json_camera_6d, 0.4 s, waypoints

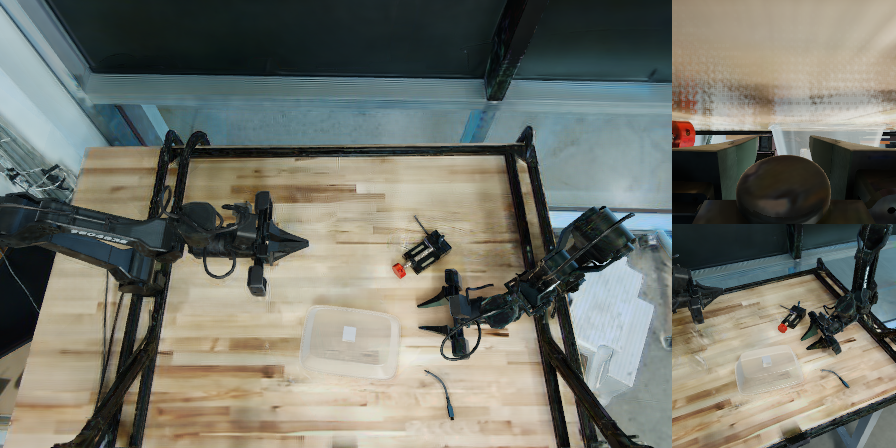R 194 206 1012, -90 18 40, -1 91 -42, 44. Camera 1030, -2 -43 -90
{"arm": {"position": [0.194, 0.206, 1.012], "rotation": [0.437, 0.378, 0.816, -0.005, 0.909, -0.418], "gripper": 0.044}}

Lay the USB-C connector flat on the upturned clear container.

{"arm": {"position": [0.210, 0.216, 0.989], "rotation": [0.539, -0.024, 0.842, 0.335, 0.923, -0.189], "gripper": 0.045}}
